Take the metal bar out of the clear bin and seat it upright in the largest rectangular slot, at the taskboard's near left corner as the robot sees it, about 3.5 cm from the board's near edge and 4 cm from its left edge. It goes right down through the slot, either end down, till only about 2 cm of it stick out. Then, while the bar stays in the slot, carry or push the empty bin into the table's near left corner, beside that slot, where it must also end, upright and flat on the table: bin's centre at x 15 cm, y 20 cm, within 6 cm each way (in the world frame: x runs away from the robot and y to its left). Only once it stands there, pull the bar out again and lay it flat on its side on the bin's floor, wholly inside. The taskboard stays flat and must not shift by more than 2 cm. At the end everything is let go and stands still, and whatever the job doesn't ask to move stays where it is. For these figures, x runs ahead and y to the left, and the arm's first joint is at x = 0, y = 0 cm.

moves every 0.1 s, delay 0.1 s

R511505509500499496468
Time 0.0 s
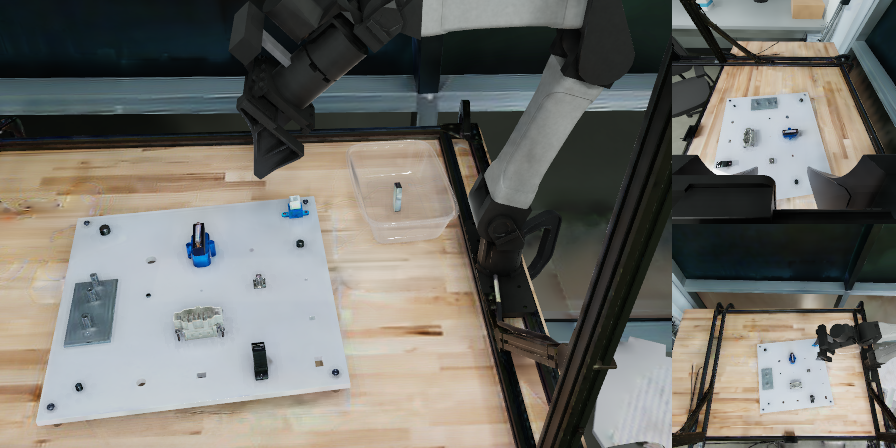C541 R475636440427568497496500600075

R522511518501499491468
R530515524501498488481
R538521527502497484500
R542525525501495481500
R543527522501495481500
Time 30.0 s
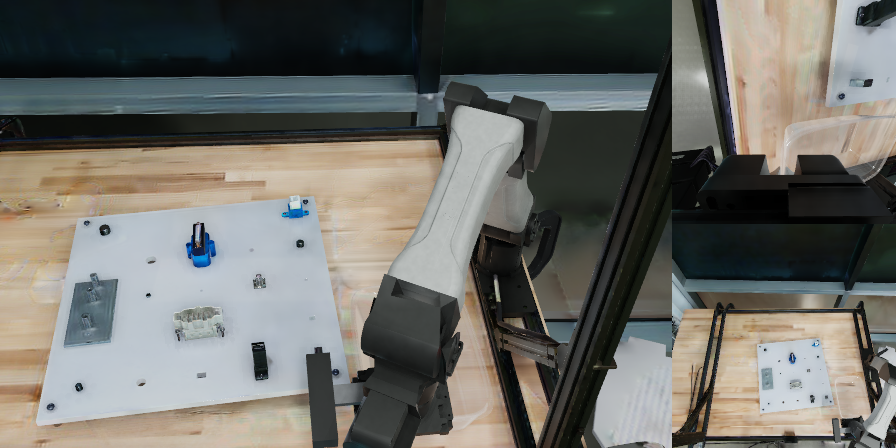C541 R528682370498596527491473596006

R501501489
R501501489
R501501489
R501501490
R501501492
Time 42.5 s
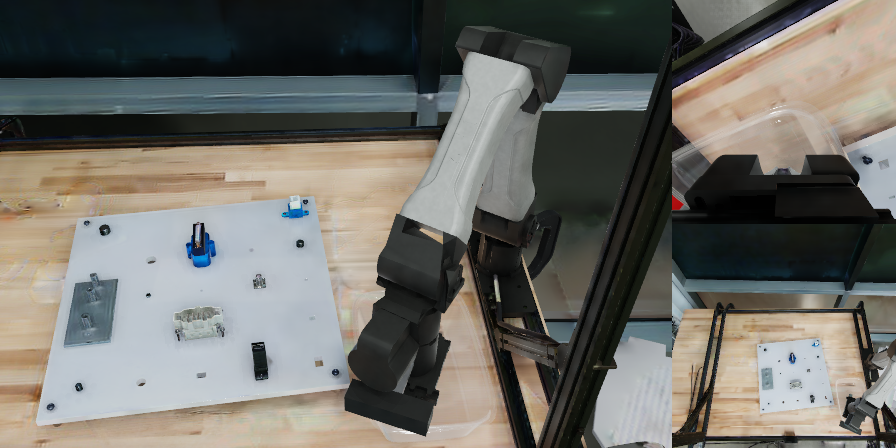C541 R527689394502600502407501537014

R502503496
R502503496
R502503497
R501502497
R501501498
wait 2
R500500499499500500514
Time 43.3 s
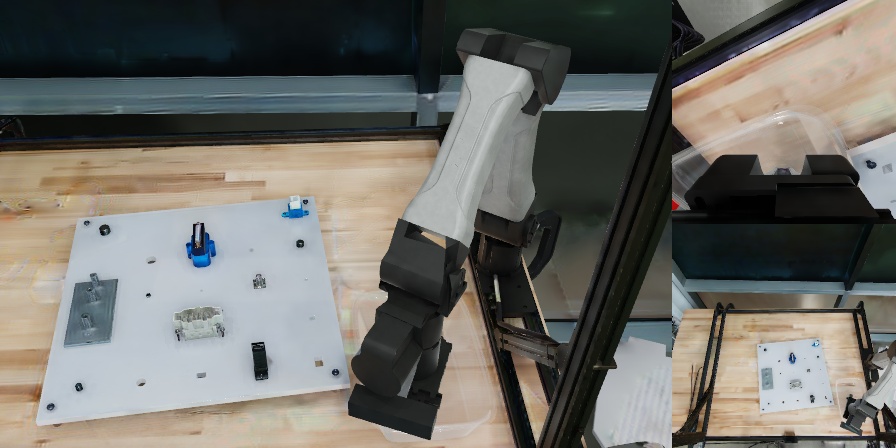C541 R528690393502600502406501535014

R500500499499500500513
R500499500500500500508
R500498502
R500498503
R500498503
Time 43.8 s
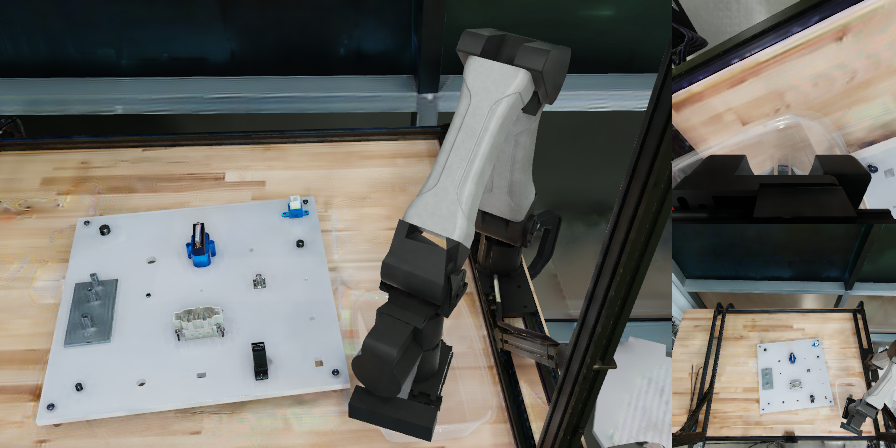C541 R527690392502600500406502535026

R500498503
R500489503
R500479502
R499464500
R497452497
R497441496497500502500
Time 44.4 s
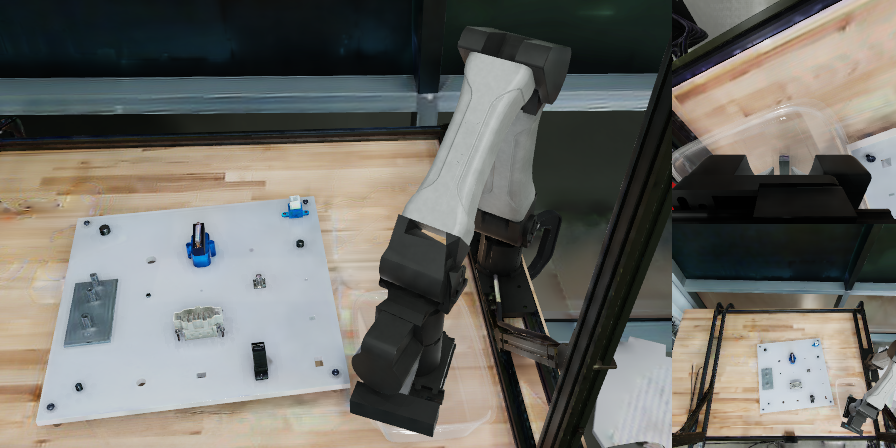C541 R528686394504600504406503535026

R498437498498500502500
R500454502
R502473506
R504488508
R503492505
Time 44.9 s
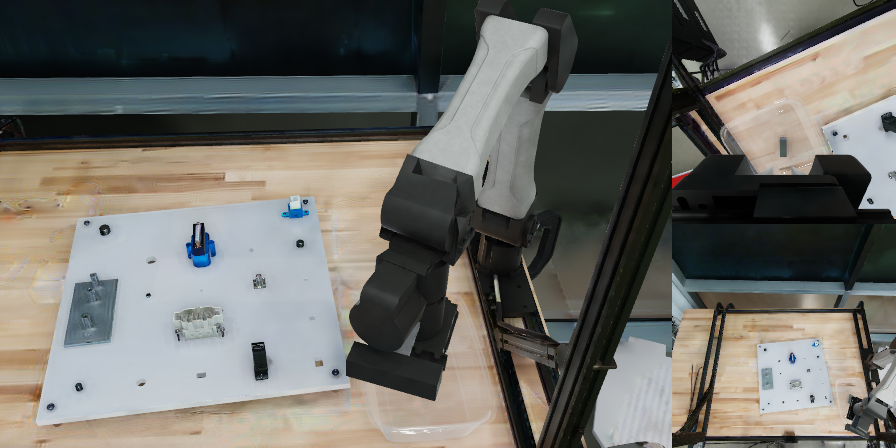C541 R527671392503600501406502535026

R500493500
R497494497497500502500
R496496495496500502500
R496497495497500502500
R497499496
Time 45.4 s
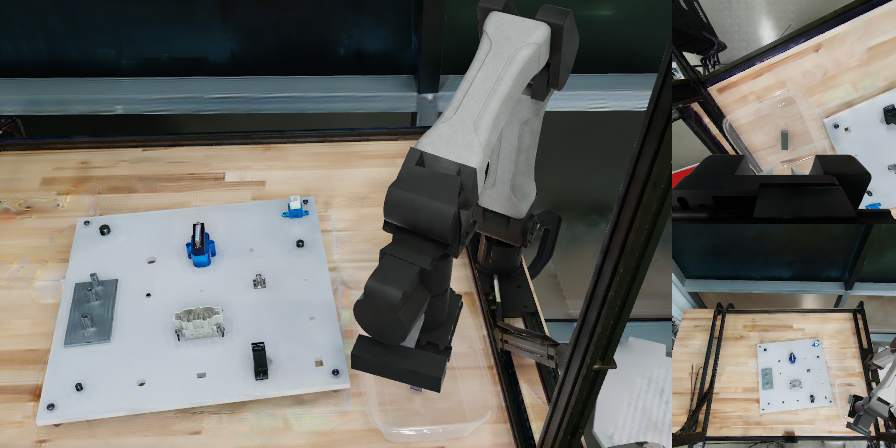C541 R528669393503600502406502535026

R498500498
R498501499
R498502499
R499502499
hold
hold
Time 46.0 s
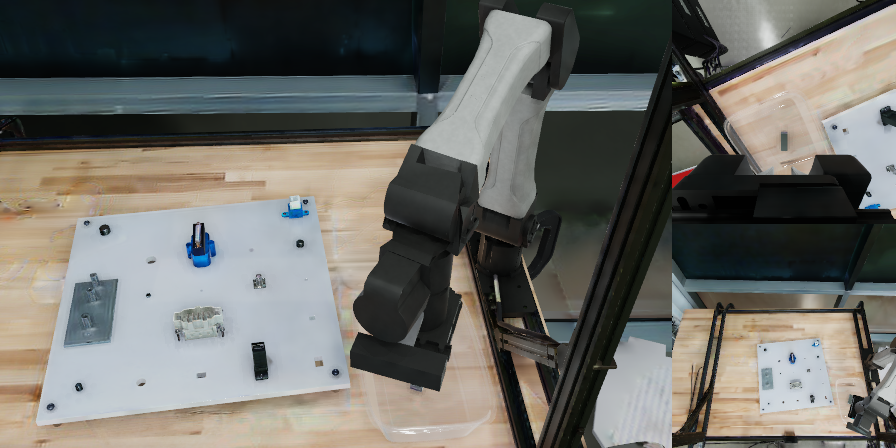C541 R528668393503600501406502534026

hold
hold
hold
hold
hold
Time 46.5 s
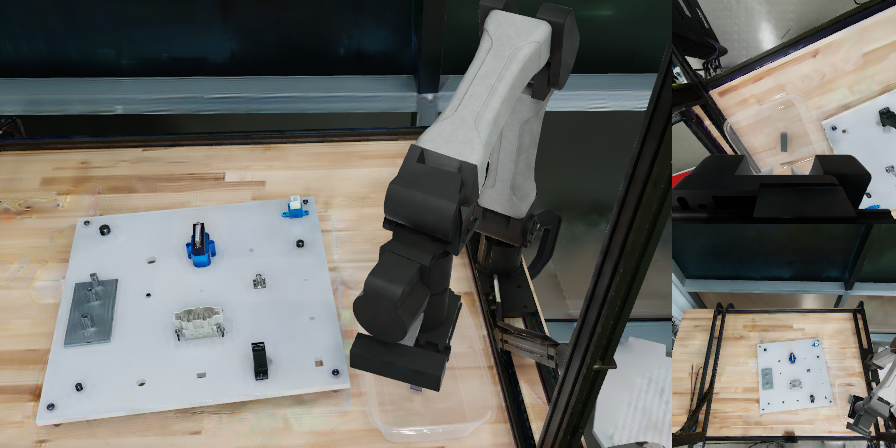C541 R528668392502600501406502534026

hold
hold
hold
hold
hold
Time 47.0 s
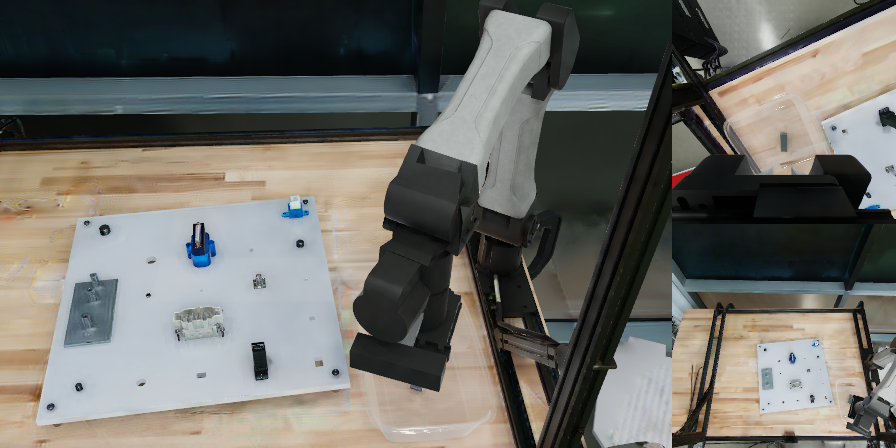C541 R528668392502600501406502534026

hold
hold
hold
hold
hold
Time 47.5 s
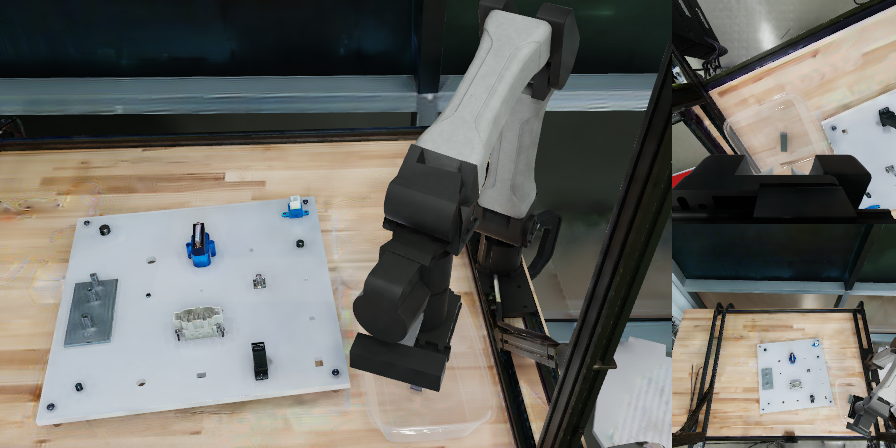C541 R528668392502600501406502534026

done
